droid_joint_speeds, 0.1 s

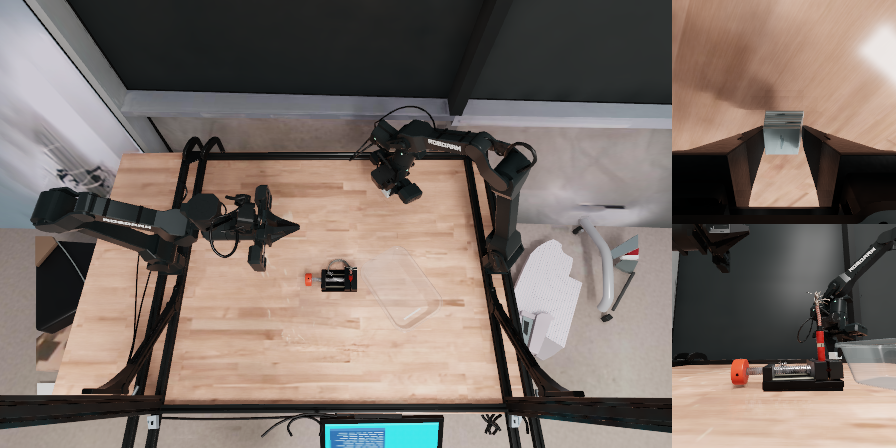R joints -43 114 79 -53 -11 -74, 293 -227 41, 16 11 -98, -53 85 0, 30. Camera 452 344 1028, 0 -42 -91, -100 -1 0

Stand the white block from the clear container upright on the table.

[-0.08, 0.12, 0.07, 0.06, -0.01, -0.12, 1.00]
